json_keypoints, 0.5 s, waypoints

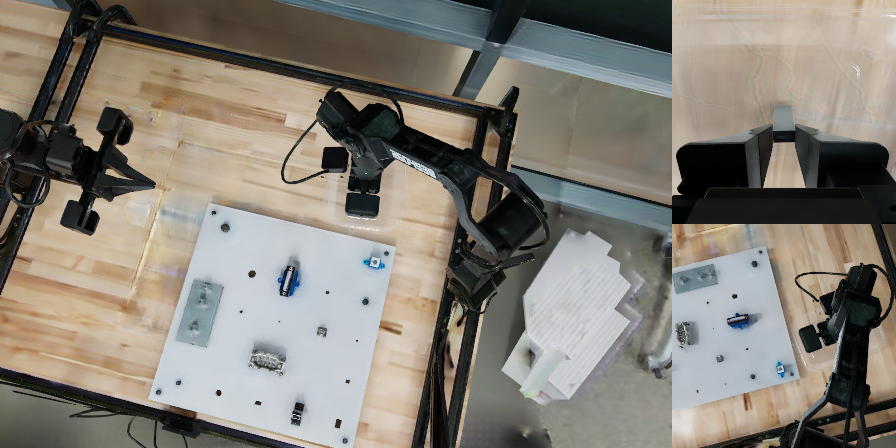R 238 -155 49, 1 0 -100, -13 99 0, 16. Camera 219 151 989, 5 -21 -98, -97 -24 0
{"arm": {"points": [236.5, -155.2, 168.7, 240.2, -172.7, 48.7, 235.6, -137.0, 48.8]}}

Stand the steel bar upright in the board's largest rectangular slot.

{"arm": {"points": [234.7, -107.0, 251.4, 235.2, -118.7, 131.6, 232.7, -98.5, 131.3]}}
